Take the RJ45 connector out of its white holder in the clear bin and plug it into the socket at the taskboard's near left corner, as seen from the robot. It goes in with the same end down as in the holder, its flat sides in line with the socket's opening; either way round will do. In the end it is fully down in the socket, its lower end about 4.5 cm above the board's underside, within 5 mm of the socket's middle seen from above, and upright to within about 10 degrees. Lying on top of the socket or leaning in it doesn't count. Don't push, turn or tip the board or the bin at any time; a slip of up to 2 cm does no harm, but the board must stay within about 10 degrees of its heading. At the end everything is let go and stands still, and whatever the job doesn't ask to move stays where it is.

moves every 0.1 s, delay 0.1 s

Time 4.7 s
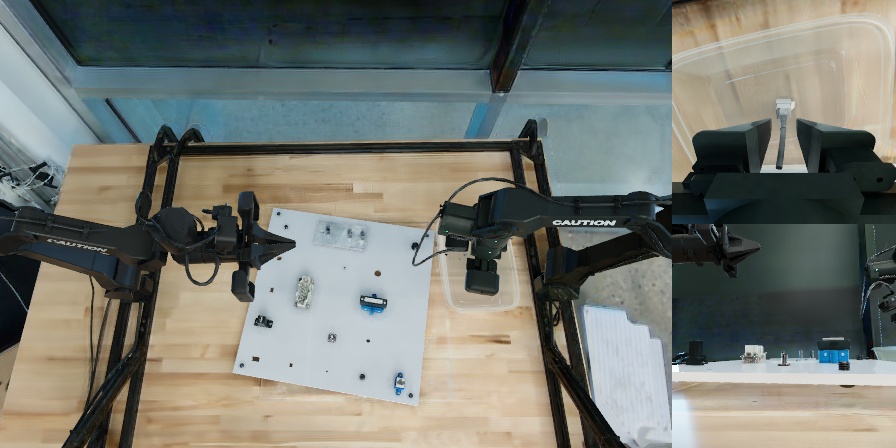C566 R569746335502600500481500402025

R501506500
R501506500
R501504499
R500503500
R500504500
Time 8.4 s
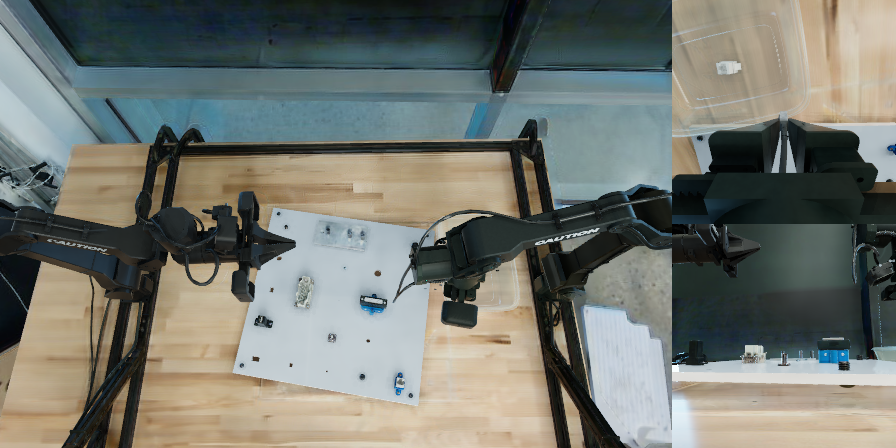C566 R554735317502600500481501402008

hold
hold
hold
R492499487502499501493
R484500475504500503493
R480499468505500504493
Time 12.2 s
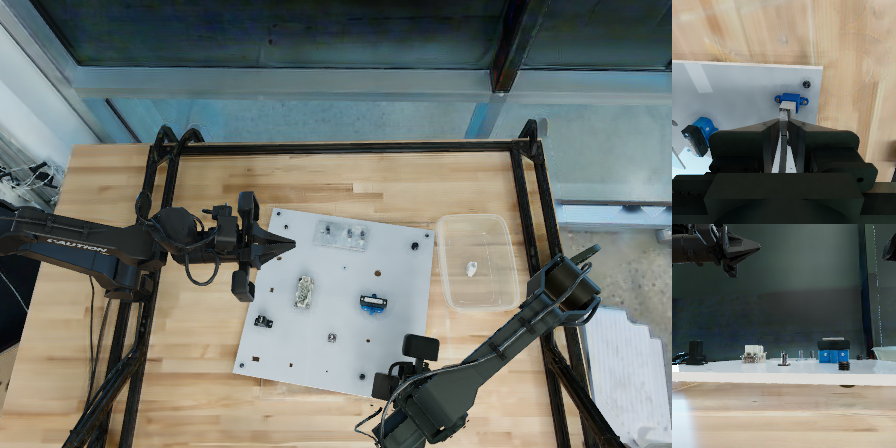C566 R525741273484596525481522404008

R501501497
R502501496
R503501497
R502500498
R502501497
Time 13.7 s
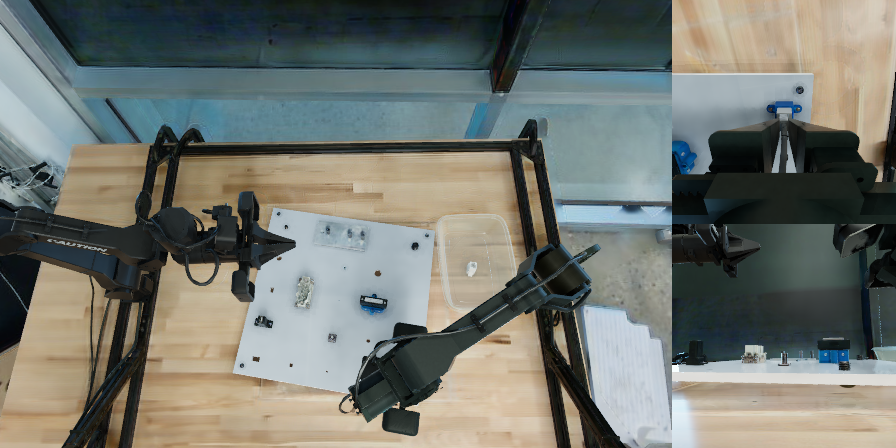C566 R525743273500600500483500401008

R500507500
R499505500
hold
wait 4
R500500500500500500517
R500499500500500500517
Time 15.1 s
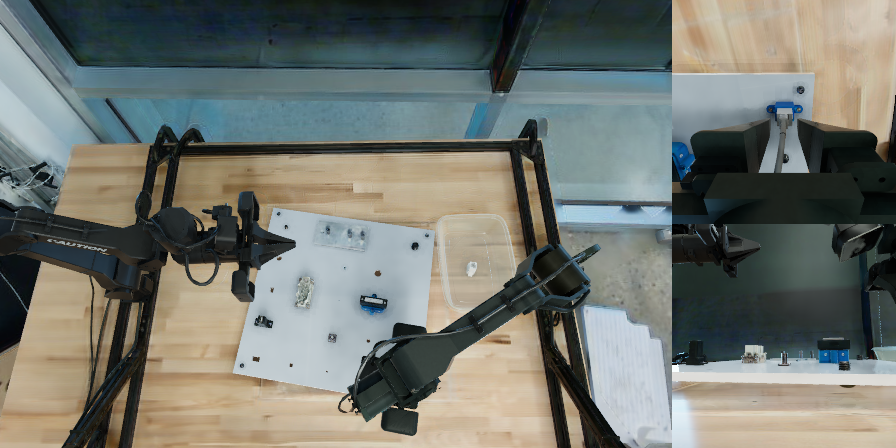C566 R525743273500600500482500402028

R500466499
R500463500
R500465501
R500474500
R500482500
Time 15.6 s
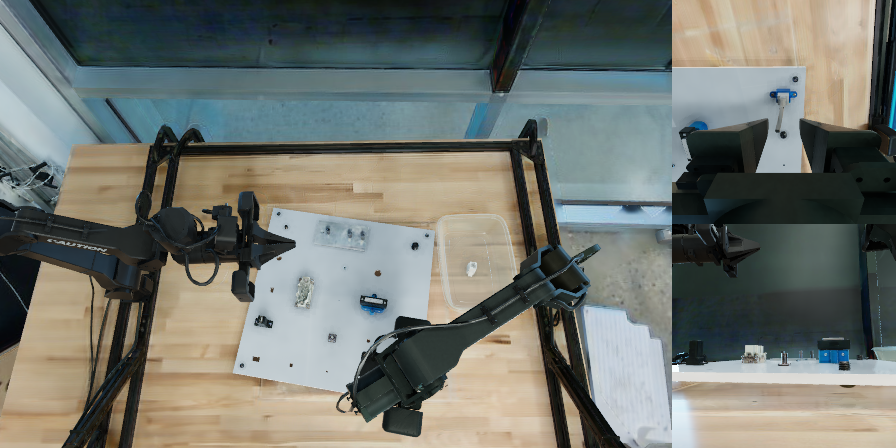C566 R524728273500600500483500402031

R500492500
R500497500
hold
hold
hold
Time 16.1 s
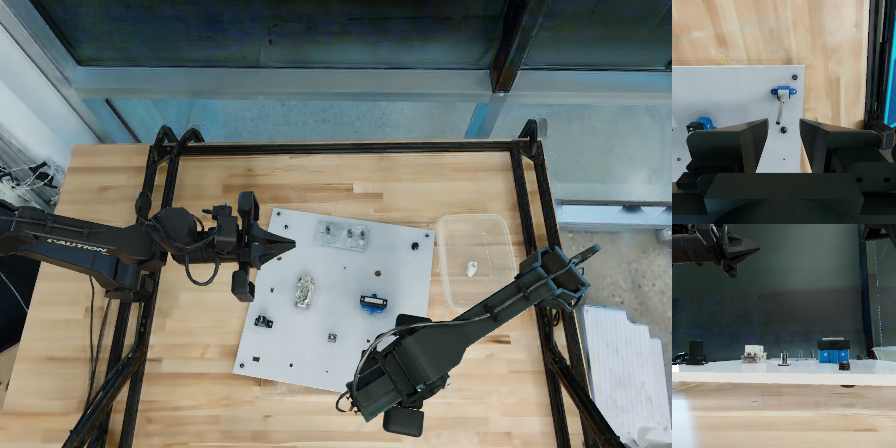C566 R524724273500600500483501402031

hold
hold
hold
hold
hold
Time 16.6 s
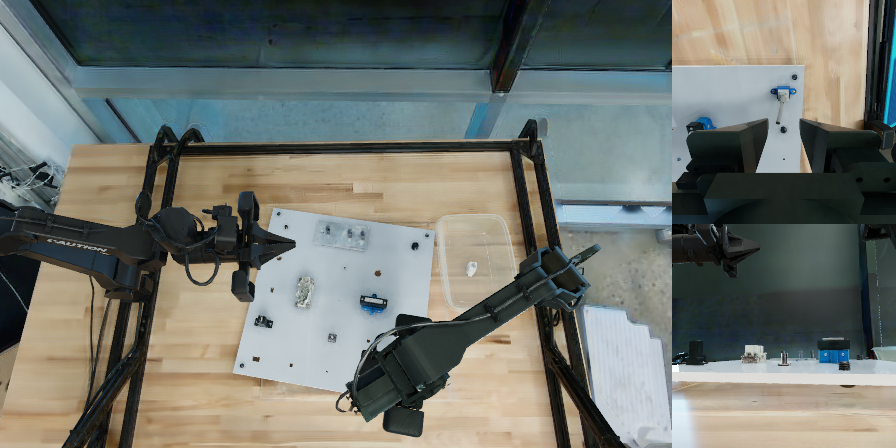C566 R524724273500600500483500402031

hold
hold
hold
hold
hold
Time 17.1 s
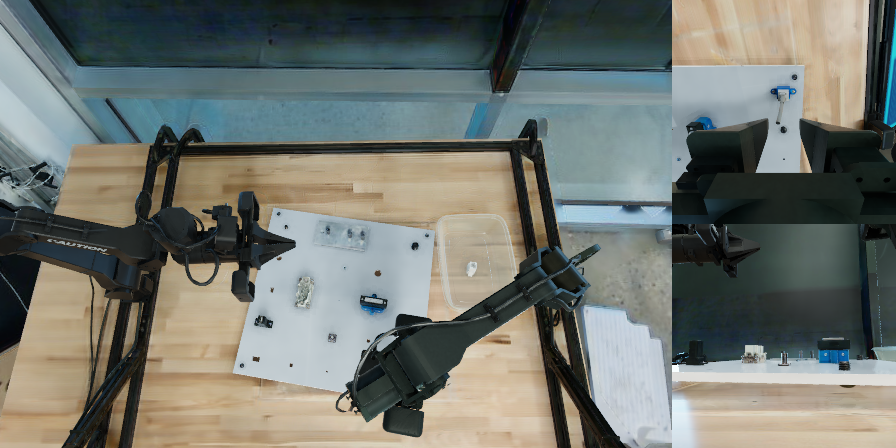C566 R524724273500600500483500402031

done
